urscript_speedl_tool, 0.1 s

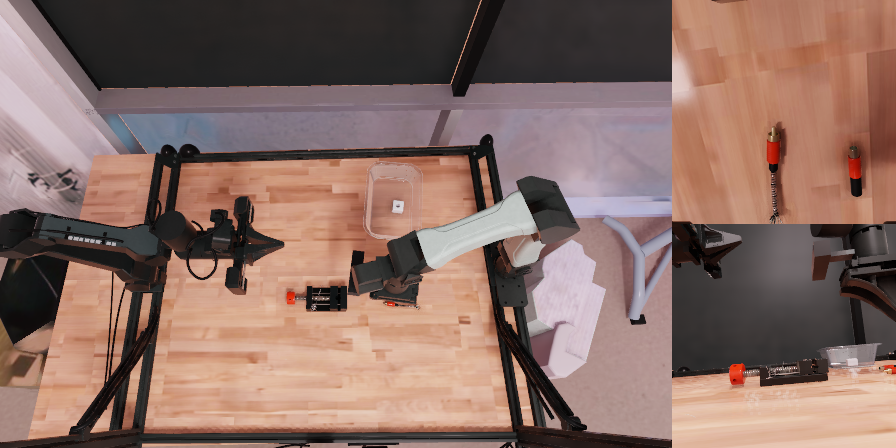R 172 973 240, -1 100 0, 13 0 99, 26. Camera 1065, 0 92 39, 100 0 0

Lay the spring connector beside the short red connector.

speedl(in_tool([-0.004, 0.001, 0.000, -0.01, -0.02, 0.00]), a=5)
rq_move(165)
